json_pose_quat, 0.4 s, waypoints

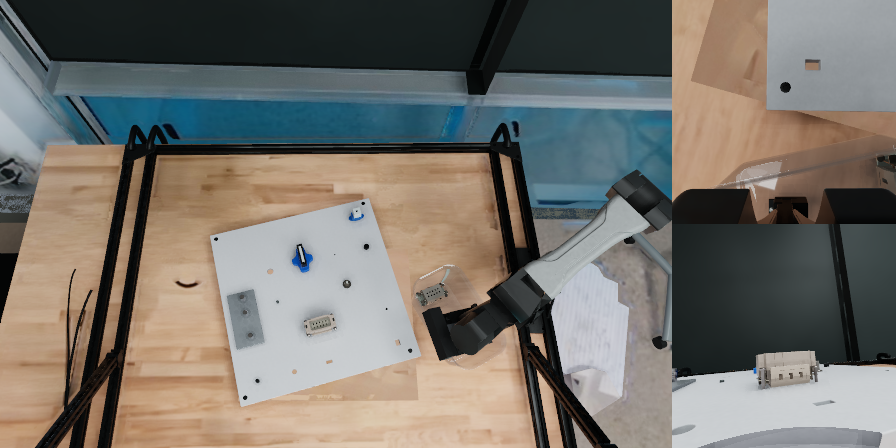R 170 110 39, 34 9 -94, 27 -96 1, 11. Camera 452 307 1060, -2 -41 -91, -100 1 2
{"arm": {"position": [0.170, 0.110, 0.039], "rotation": [0.019, -0.975, -0.136, -0.177], "gripper": 0.011}}

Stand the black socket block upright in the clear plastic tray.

{"arm": {"position": [0.168, 0.112, 0.037], "rotation": [0.026, -0.976, -0.134, -0.170], "gripper": 0.000}}
